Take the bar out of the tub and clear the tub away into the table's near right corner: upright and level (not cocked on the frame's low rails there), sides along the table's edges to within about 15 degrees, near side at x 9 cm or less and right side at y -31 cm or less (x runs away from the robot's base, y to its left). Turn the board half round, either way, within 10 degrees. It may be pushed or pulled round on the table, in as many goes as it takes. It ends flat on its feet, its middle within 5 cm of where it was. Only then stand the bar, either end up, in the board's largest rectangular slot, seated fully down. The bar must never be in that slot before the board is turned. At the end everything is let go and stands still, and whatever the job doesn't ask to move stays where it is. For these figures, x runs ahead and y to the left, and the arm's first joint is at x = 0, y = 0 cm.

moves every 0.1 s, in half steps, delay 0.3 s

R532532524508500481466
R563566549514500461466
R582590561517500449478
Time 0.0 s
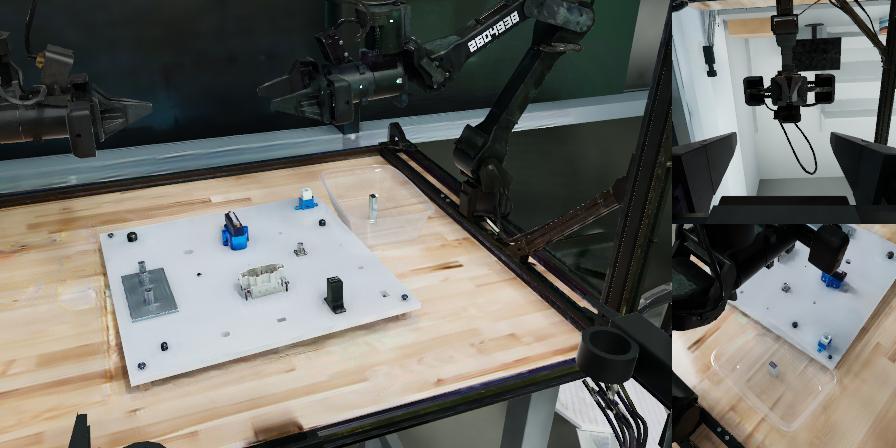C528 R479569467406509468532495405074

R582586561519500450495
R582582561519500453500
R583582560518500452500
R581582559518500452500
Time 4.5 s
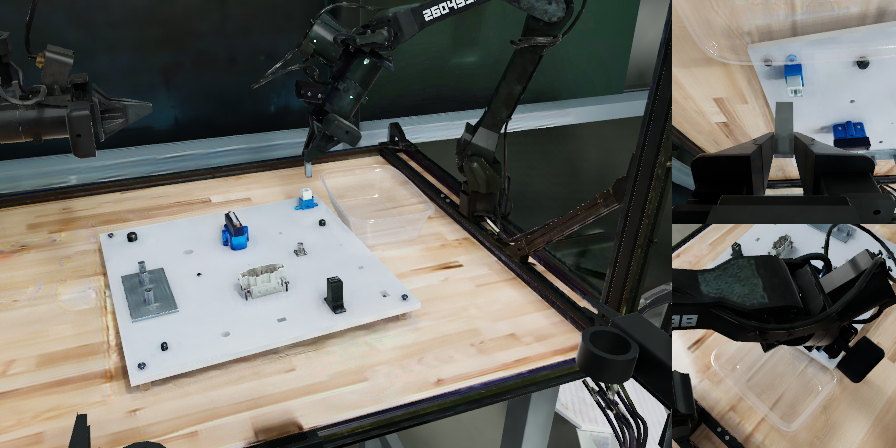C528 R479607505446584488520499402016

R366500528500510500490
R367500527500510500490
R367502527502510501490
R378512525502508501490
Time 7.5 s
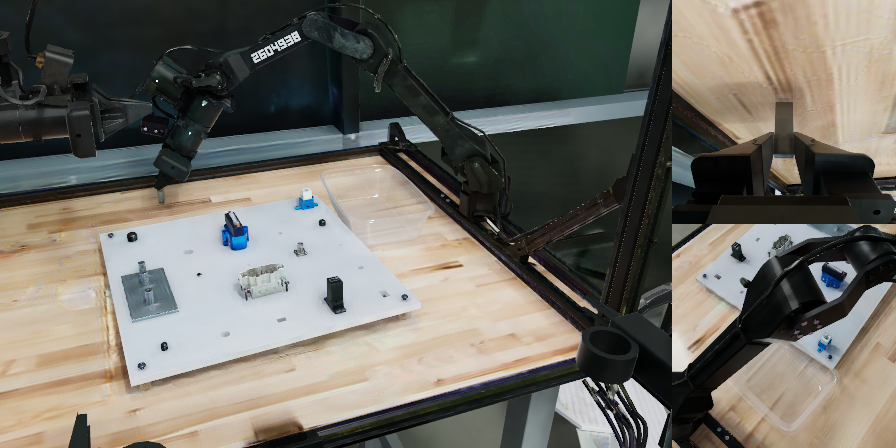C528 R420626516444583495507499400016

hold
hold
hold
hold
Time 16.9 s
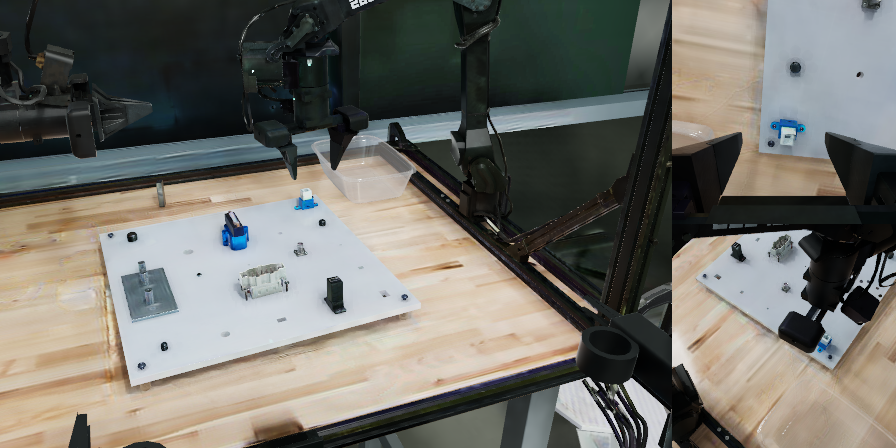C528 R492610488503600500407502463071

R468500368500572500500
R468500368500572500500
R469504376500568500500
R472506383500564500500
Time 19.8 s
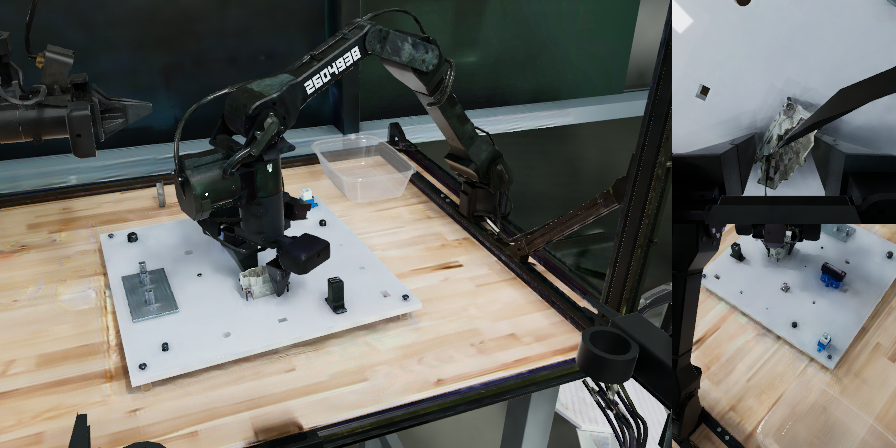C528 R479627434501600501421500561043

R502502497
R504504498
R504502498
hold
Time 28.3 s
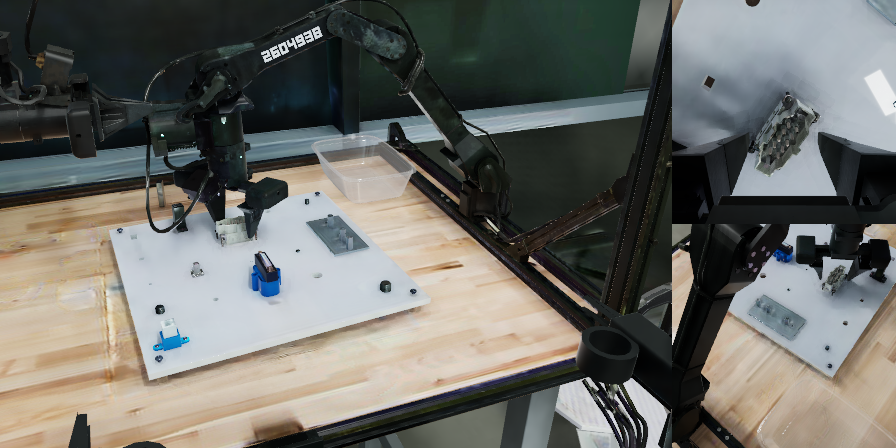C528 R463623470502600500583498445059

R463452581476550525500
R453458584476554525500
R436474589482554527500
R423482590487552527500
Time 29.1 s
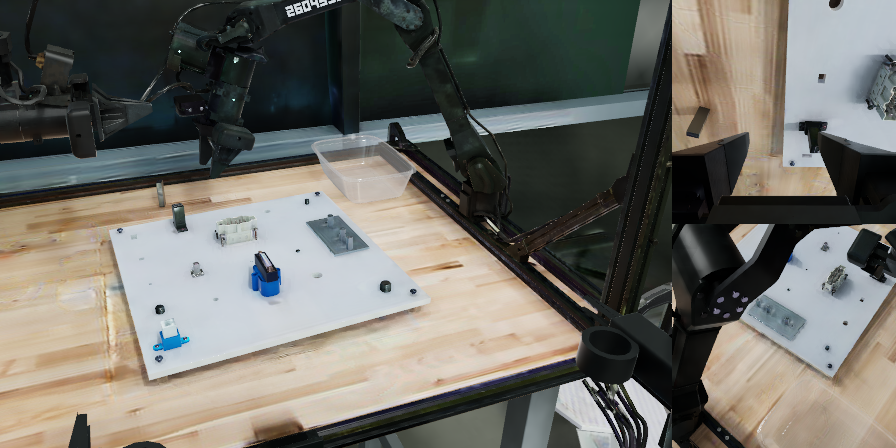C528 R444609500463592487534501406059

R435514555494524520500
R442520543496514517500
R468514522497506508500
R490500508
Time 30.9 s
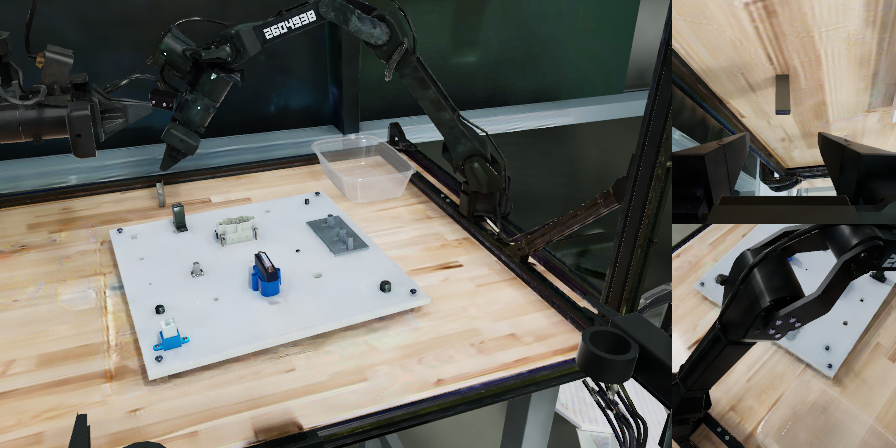C528 R425614516444583495507499400059

R489518502
R478538500
R476546501
R479540503
R486530503
R491526503
R495514504
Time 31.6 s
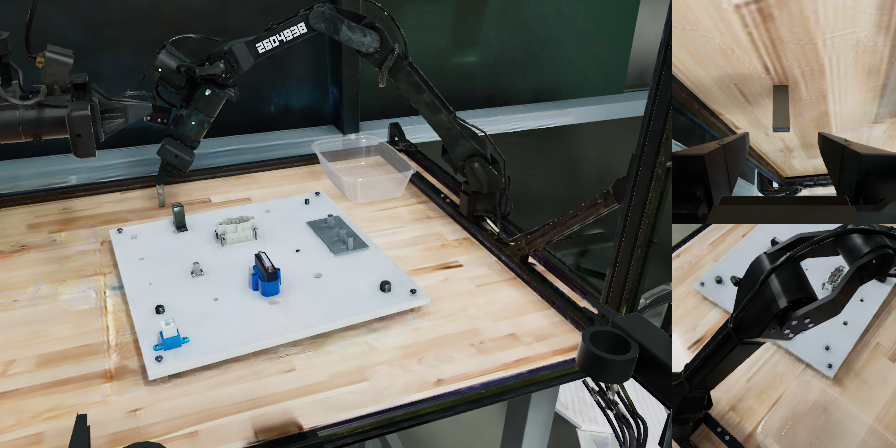C528 R421623516444583494508498400059

hold
R499496504
R499496504
R499496502
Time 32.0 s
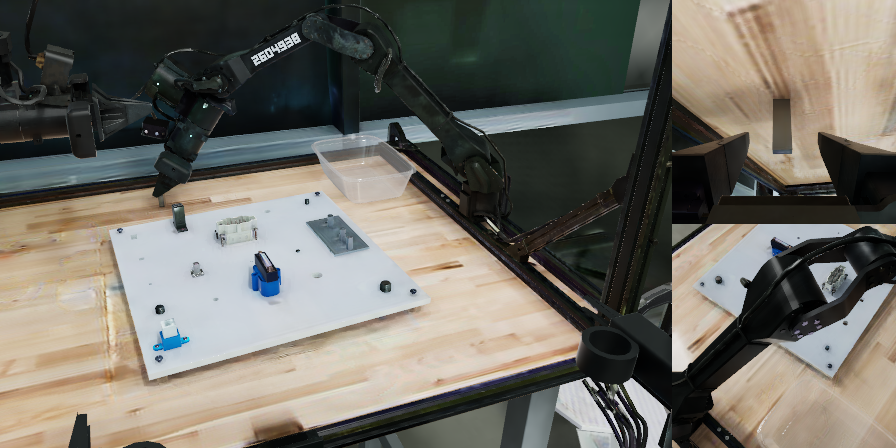C528 R420627516444583494508498400059

hold
hold
hold
R500500500500500500460
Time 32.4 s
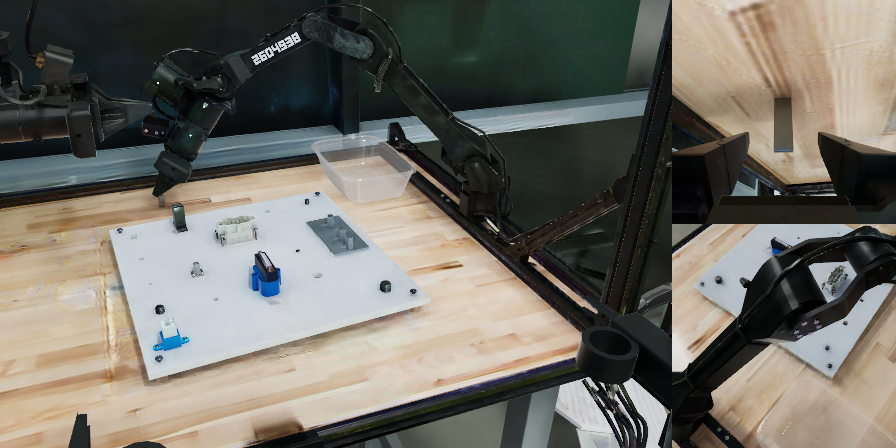C528 R420626516444583495507499400059

R500498500500500500460
R500500500500500500460
R502502501500500500473
R502502501500500500485
R502500501500500500485
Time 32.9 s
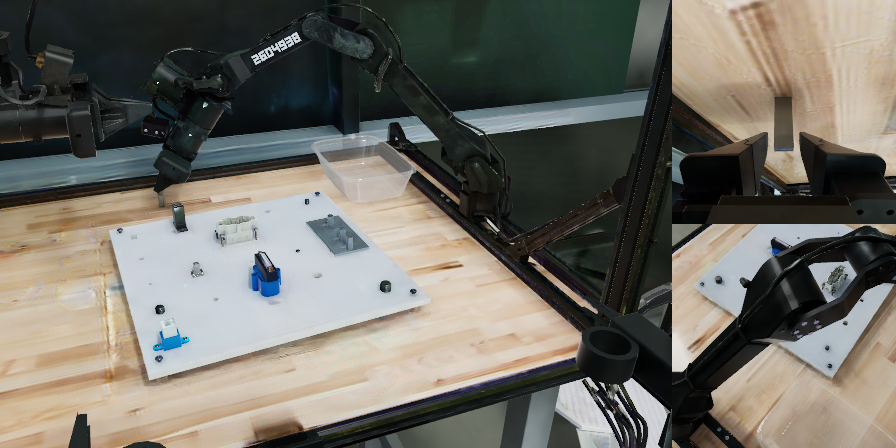C528 R420626516444583495507499400016

R500500500500500500485
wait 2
R502474494
R502446489
R501432469499496502490
R499436454495492504490
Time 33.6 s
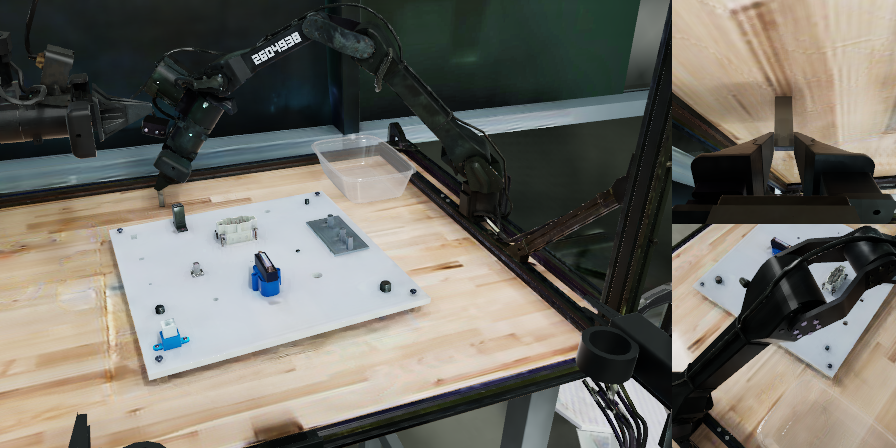C528 R420625516444583495507499400016

R501458426490484508490
R502476410485478512490
R501490397484474513490
R502496393482474512490
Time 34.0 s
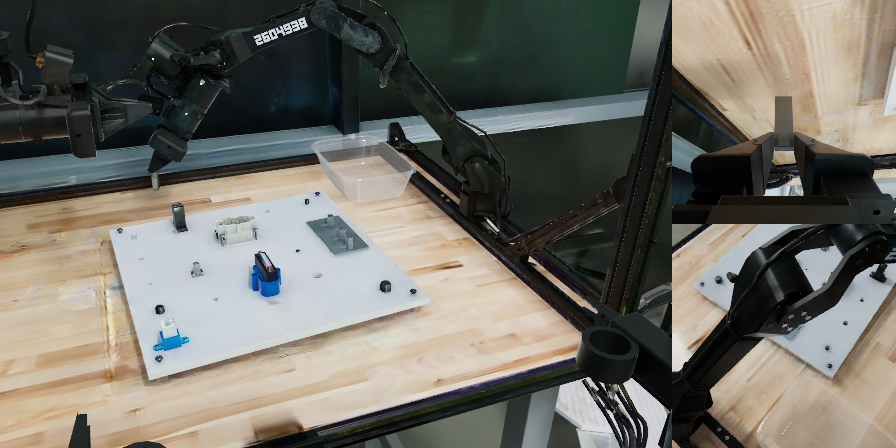C528 R420613508442581490512496401016

R502500396482474512490
R504502397482476512490
R504508418488482511490
R506514437491488506490
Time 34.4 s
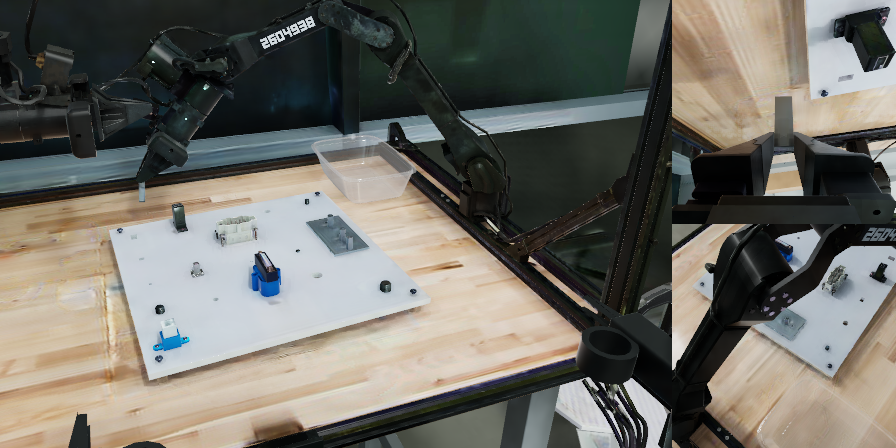C528 R420612484438572467532485407016

R504518464495494504490
R503522481
R503516495
R502506497
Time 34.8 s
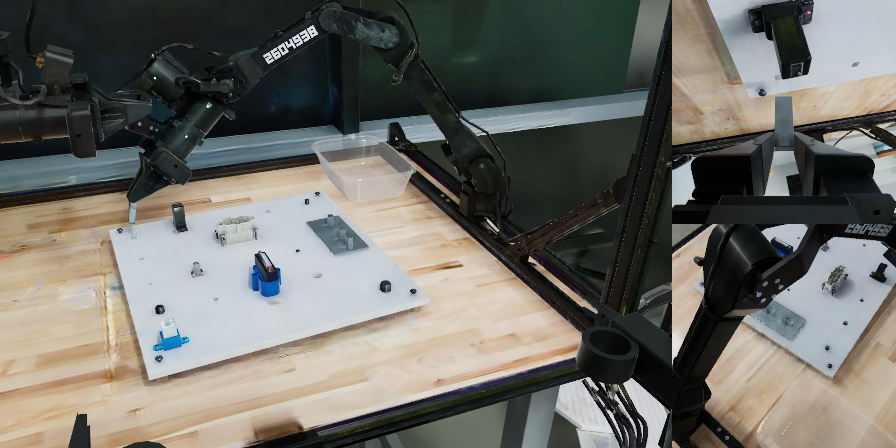C528 R421613473438567459540481410016

hold
hold
hold
hold
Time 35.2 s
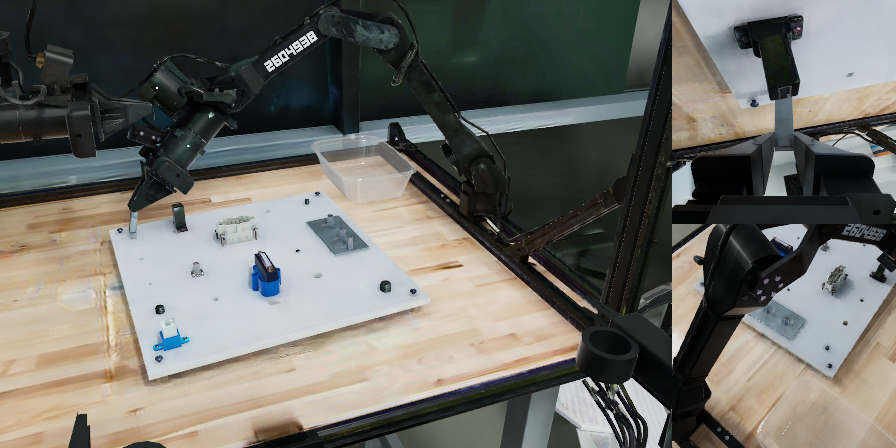C528 R422615473438566459540481410016

R501508498
R501516498
R500520500
R500520500
R501514503
R501508506
R501506510
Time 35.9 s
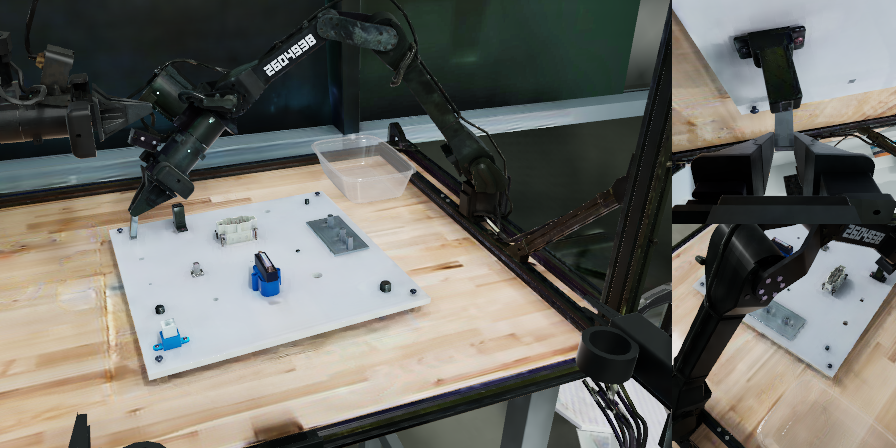C528 R422618472438566458540481410016

R501506513
R503506514
R503508514
R505506511
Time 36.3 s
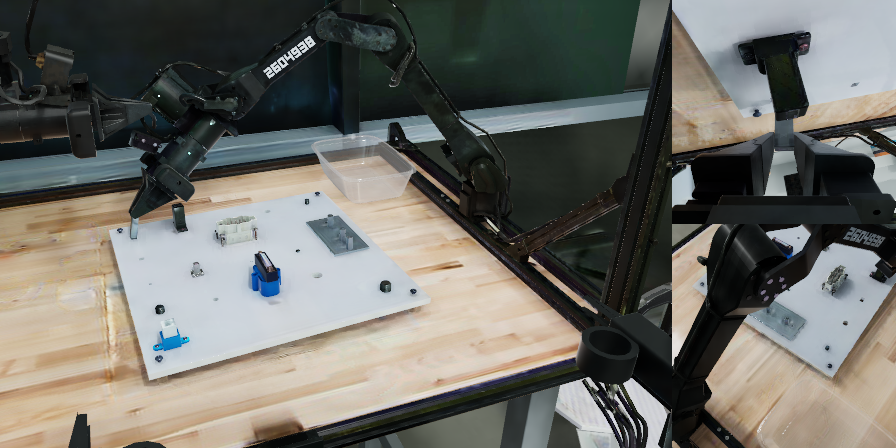C528 R422619474437566458540481410016

R505506511
R502508504512500493490
R499510497522498488490
R497510491527498484490
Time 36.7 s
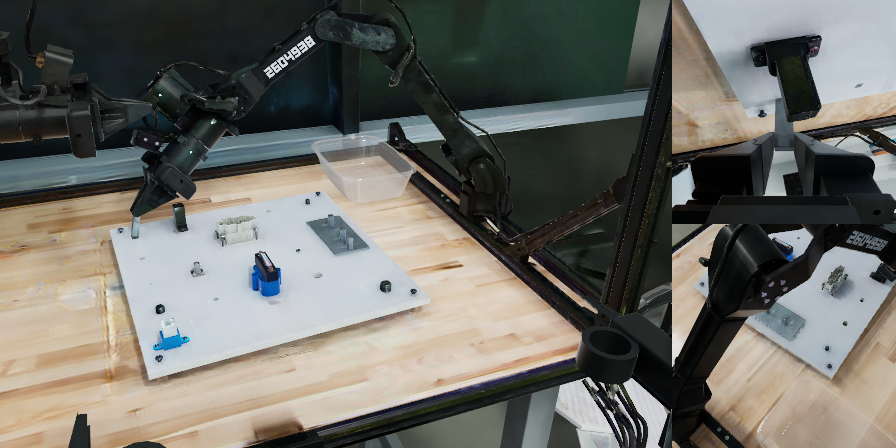C528 R422619475437565457540480411016

R498512489524498485490
R496512488523500487490
R496514488523500487490
R498510492514498493490
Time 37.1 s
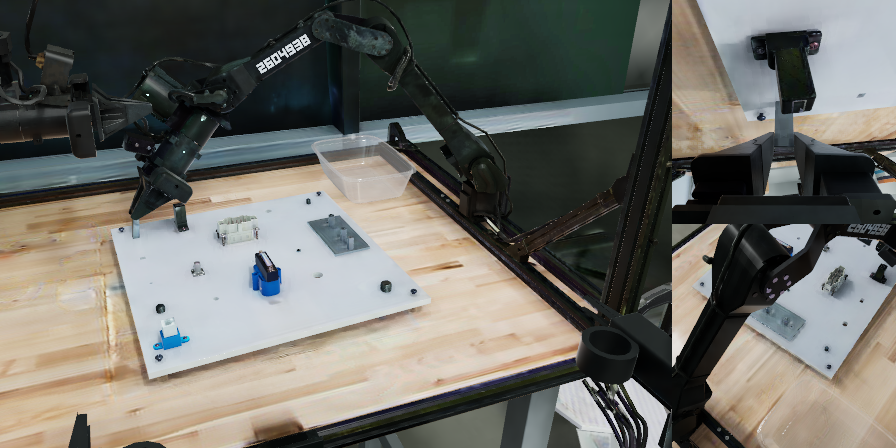C528 R421620473444576468540492409016

R499510497
R499514497
R499512497
R501512498
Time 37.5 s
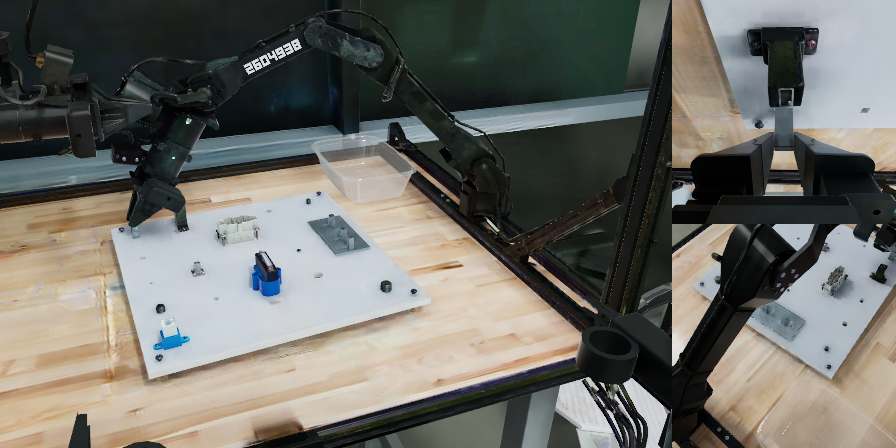C528 R421623472448582476541499409016

R501512498
R501512498
R501512498
R501508498
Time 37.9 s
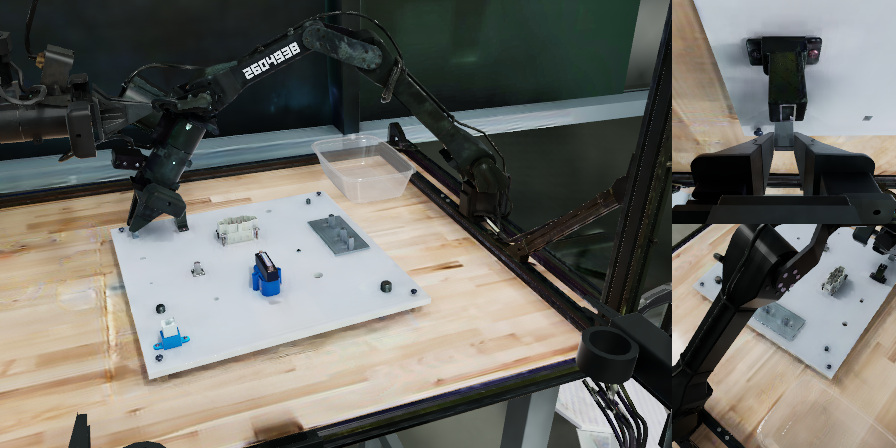C528 R421625472448582476541499409016

R501508498
R501506498
hold
hold
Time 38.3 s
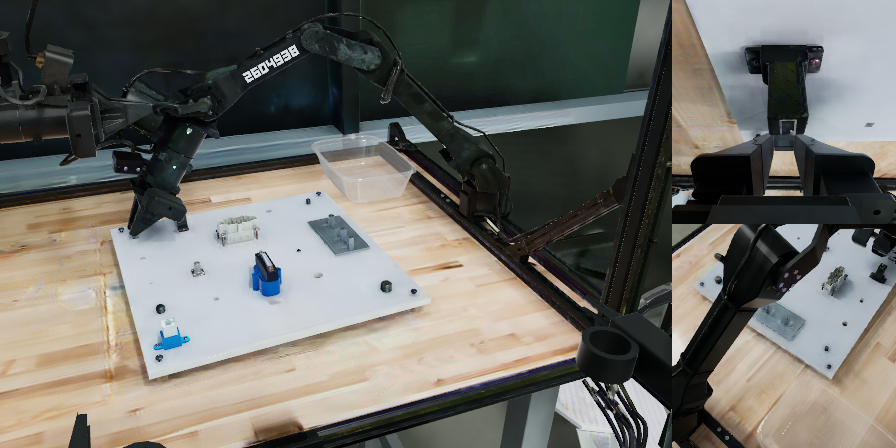C528 R421626472448582476541499409016

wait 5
R501500498498500499529
R502500501498502499529
R500500500500500500523
R499500502500500500505
hold
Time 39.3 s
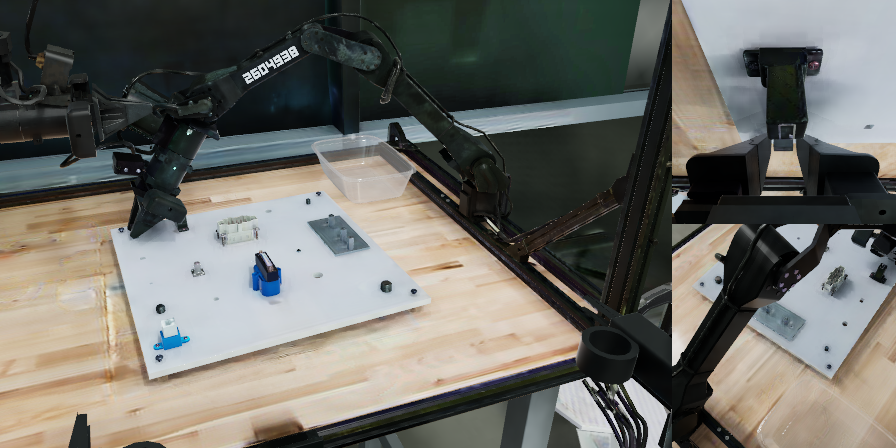C528 R421626471449582475541498409039

R498498503
R499498504
R506474509
R514454512
R523434523
R529428532
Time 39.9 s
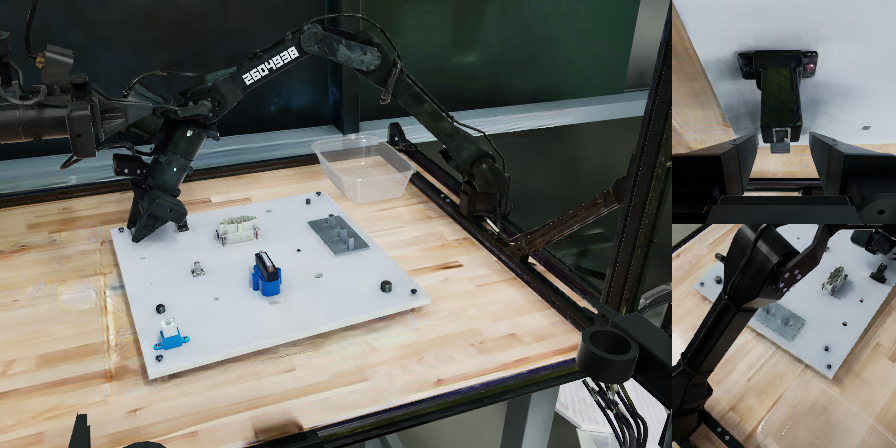C528 R422624472449583475541498409043

R535422545
R538420554
R523452534
R507484514
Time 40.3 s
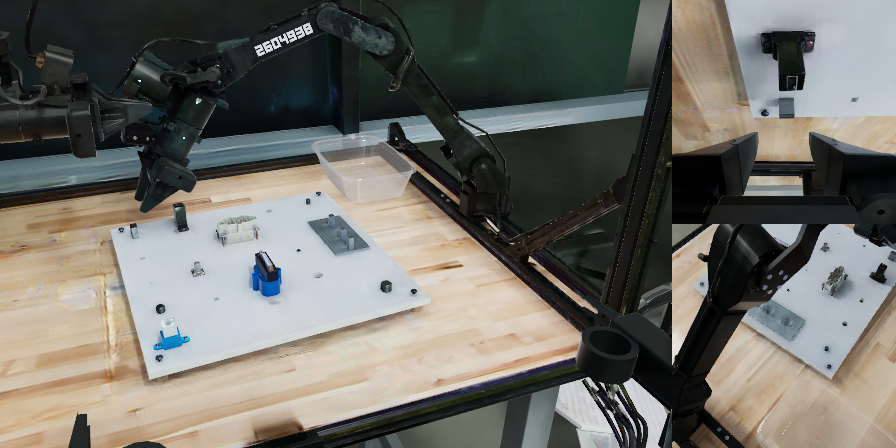C528 R427611477449582475541498409043

hold
hold
hold
hold
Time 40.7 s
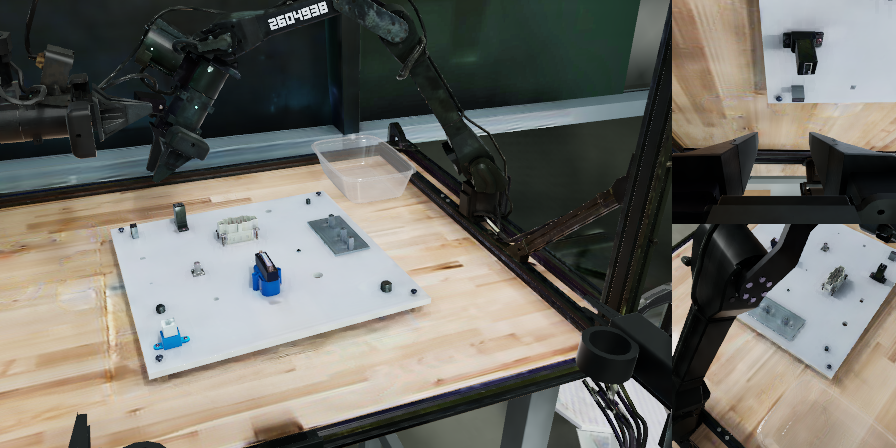C528 R429605481449582475542498409043

hold
hold
hold
hold
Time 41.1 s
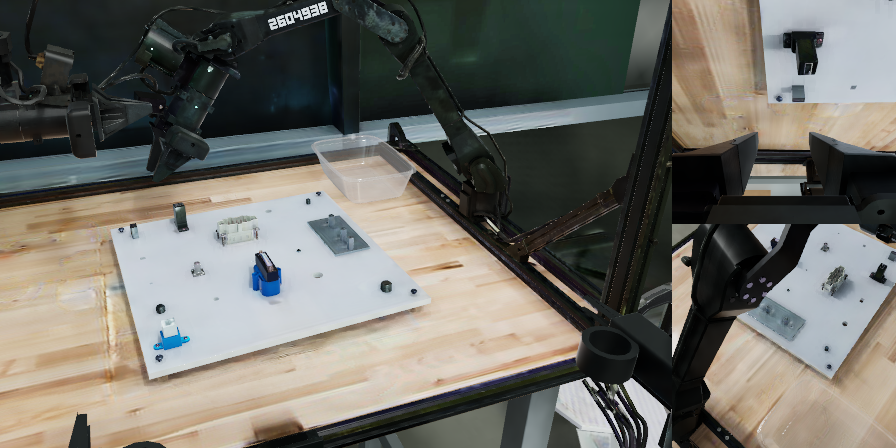C528 R429605482449582475542498409043

hold
hold
hold
hold
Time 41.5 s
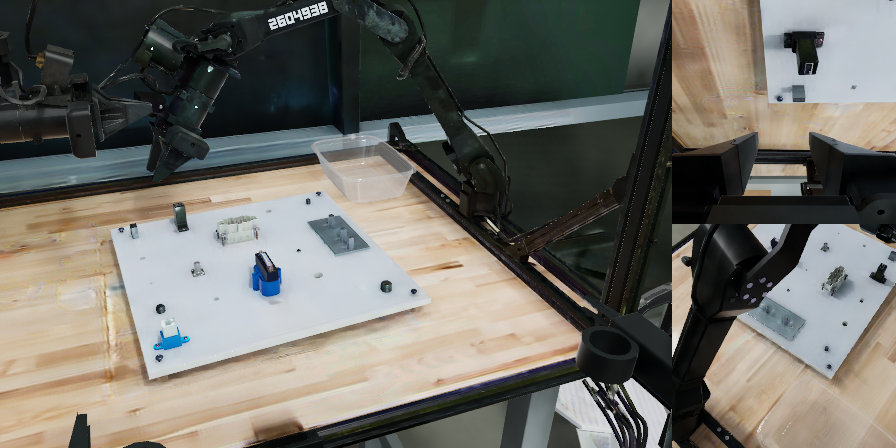C528 R429605482449582475541498409043

hold
hold
hold
hold
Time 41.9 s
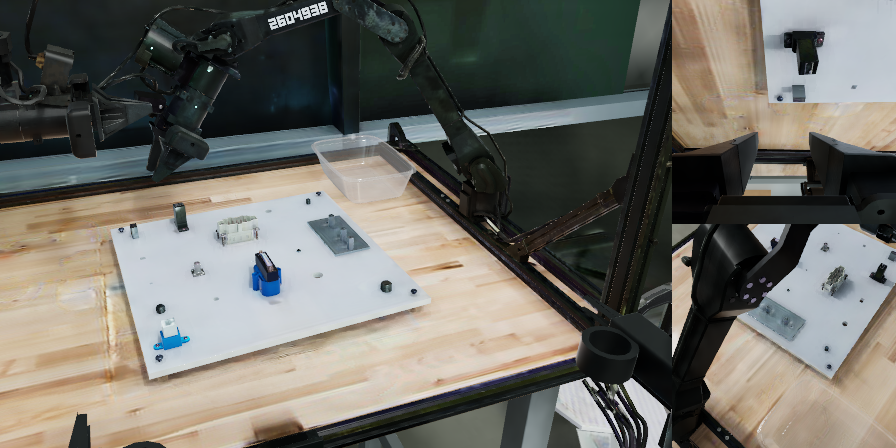C528 R429605482449582475541498409043

done
